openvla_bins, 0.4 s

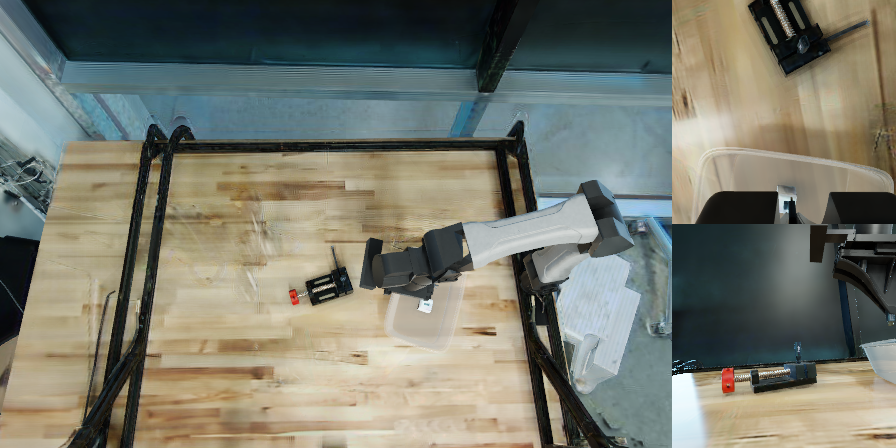R 164 137 981, -22 31 93, 18 -92 35, 5. Camera 1073, 1 -38 -93

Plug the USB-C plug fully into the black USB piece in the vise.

86 117 132 128 121 107 0
